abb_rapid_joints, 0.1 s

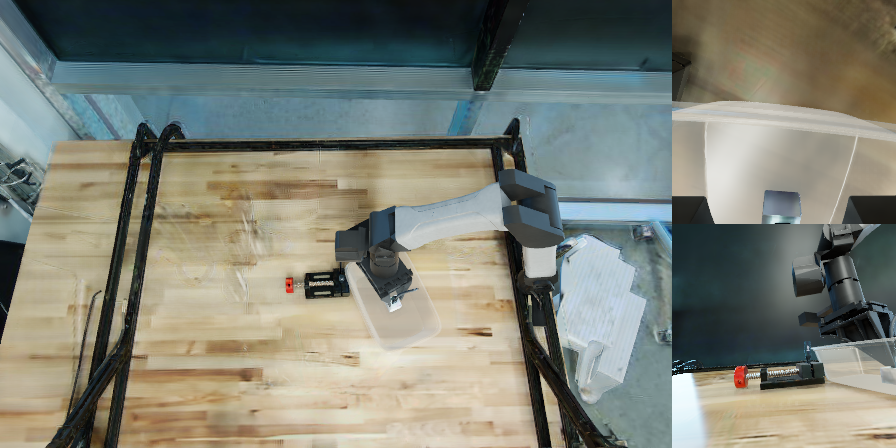R joints -3 111 76 -59 -7 58, 310 44 39, -7 13 -99, -87 -49 0, 27. Camera 440 313 1065, 0 -40 -92, -100 1 0
MoveAbsJ [-2.6,111.0,75.9,-59.3,-7.1,57.5], vmax, fine, tool0;
g_MoveTo 26.7;

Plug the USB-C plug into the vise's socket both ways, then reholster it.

MoveAbsJ [-2.6,111.0,75.9,-59.2,-7.1,57.5], vmax, fine, tool0;
g_MoveTo 24.3;
